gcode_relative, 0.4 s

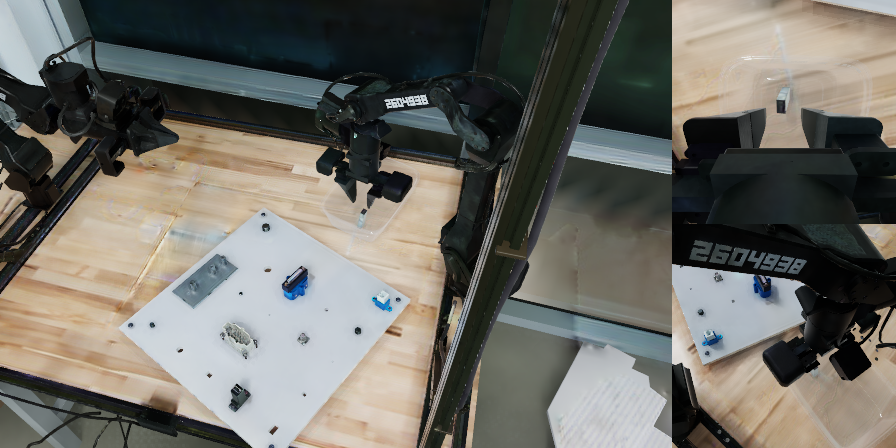R 230 -117 89, 0 3 -100, 97 -24 -1, 32. Camera 76 640 905, 17 -63 -76, -97 -26 -1

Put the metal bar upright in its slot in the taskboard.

G91 G1 X-0.2 Y-3.2 Z-8.6 A-0.1 B0.7 C0.6 S32.0
